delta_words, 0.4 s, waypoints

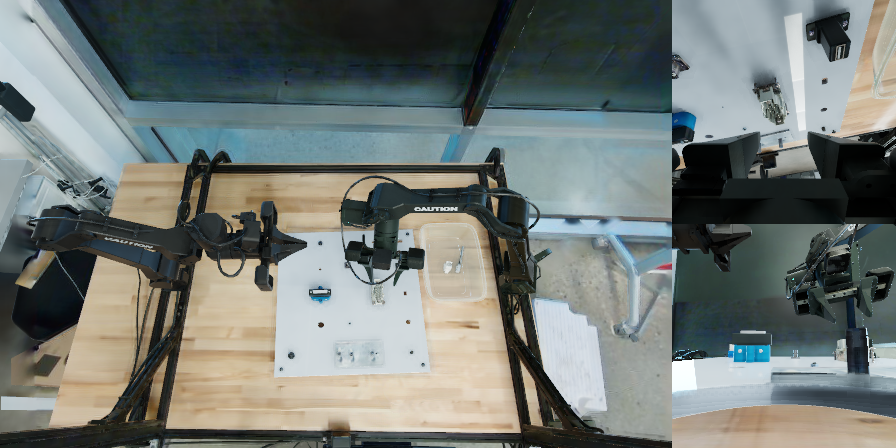R 103 922 276, -1 77 -64, 97 -14 -18, 52. Camera 1027, -1 91 42, 100 2 0

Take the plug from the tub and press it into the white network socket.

R left 6 down 11 near 6 tipnear 5 ccw 7 tipleft 5 open 1
